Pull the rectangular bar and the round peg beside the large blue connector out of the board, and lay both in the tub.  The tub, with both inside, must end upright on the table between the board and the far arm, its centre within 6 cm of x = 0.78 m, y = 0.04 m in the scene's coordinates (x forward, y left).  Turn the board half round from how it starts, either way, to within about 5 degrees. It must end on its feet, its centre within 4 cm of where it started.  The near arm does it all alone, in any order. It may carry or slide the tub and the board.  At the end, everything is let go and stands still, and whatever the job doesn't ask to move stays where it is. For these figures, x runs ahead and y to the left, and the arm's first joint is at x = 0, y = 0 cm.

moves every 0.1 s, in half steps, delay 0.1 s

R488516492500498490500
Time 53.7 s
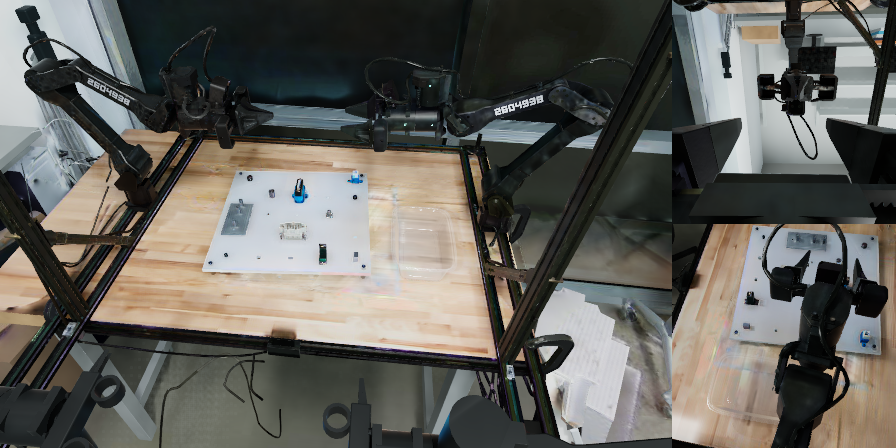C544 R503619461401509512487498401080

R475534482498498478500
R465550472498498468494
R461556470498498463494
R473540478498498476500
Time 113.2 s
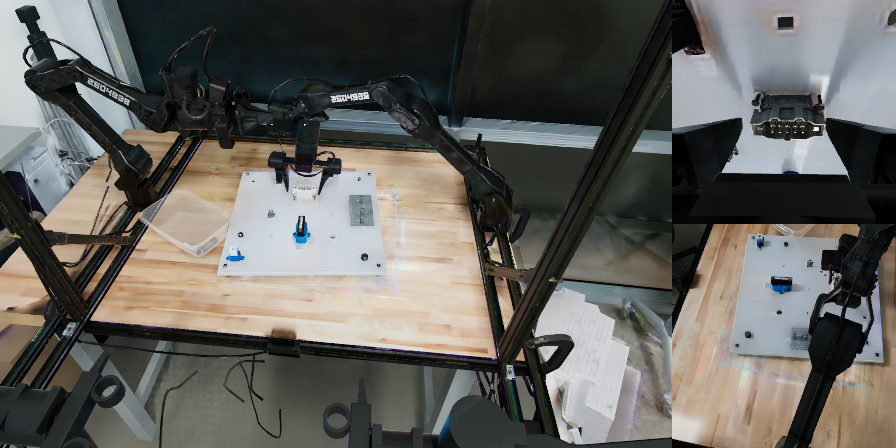C544 R478680470489596474599510496079

hold
hold
R504476505500500503500
R507454509502500506500
R527436512502500506500
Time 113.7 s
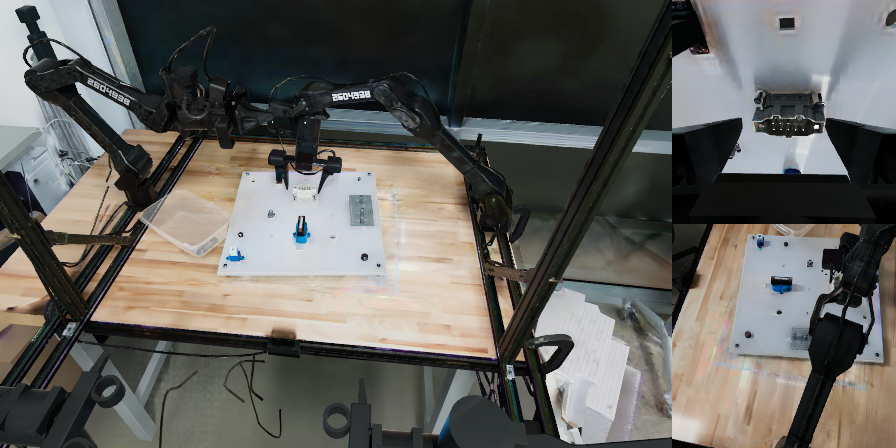C544 R478676471487596474599512495079

R545434508
R571440499
R586442493499500496500
R581454492
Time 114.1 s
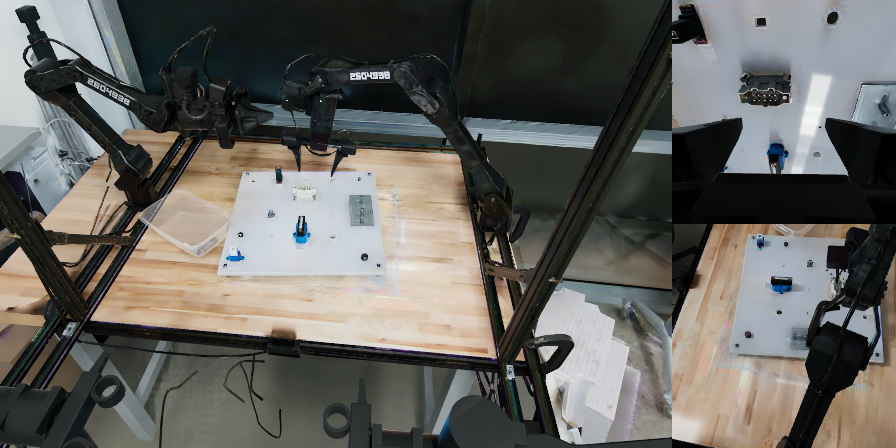C544 R488664472486596475599513495079

R565460494499500496500
R539478497
R512492498
hold
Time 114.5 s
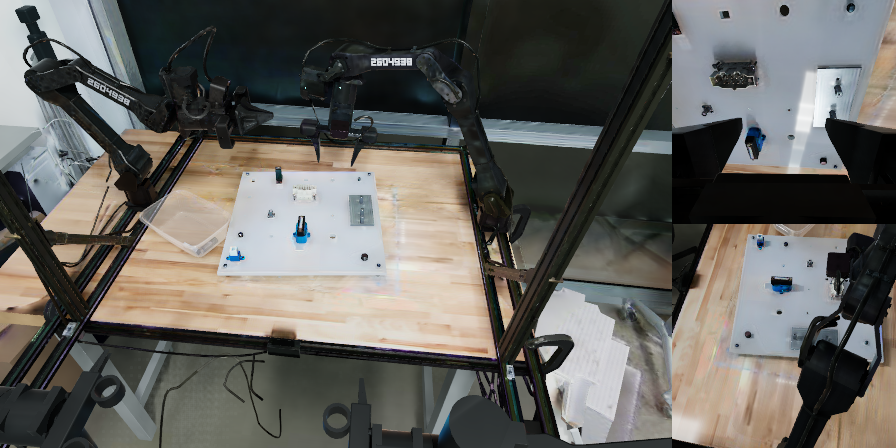C544 R499657470489596474599510495079

hold
hold
hold
hold
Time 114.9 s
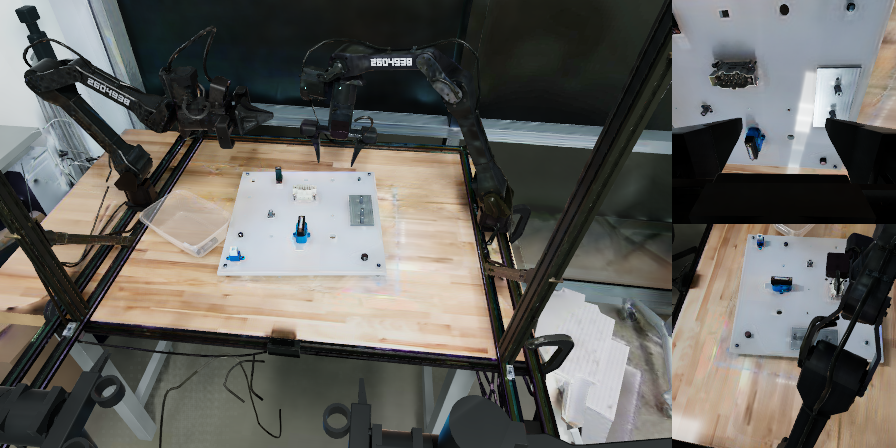C544 R499657470489596474599510495079

hold
hold
hold
hold
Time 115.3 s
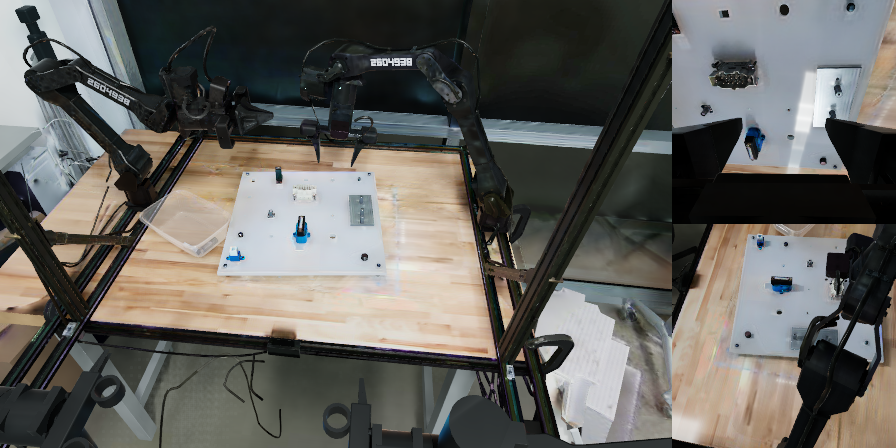C544 R499657470489596474599510495079

hold
hold
hold
hold
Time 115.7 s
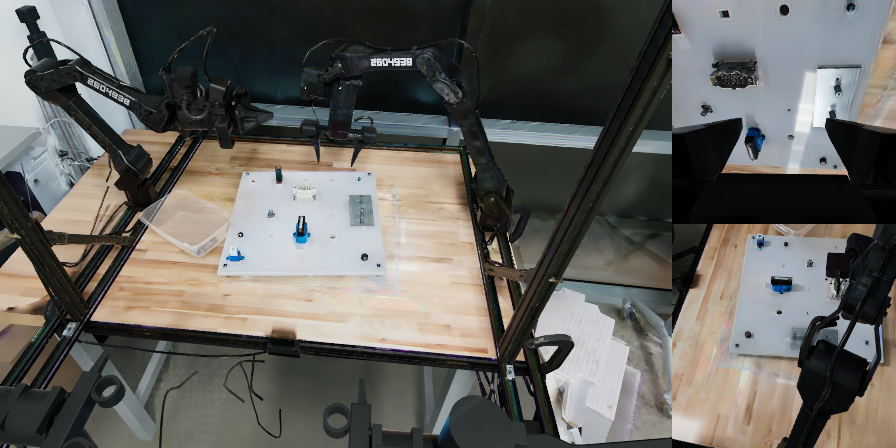C544 R499657470489596474599510495079

done
